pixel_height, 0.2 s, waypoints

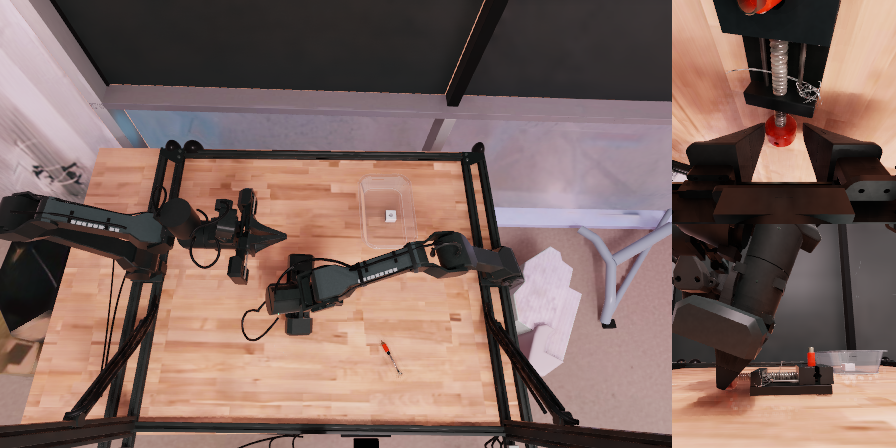R -67 993 251, -37 89 26, -1 27 -96, 39. Camera 1017, 4 91 41, 100 -5 0

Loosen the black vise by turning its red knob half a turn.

R291292026521501500499
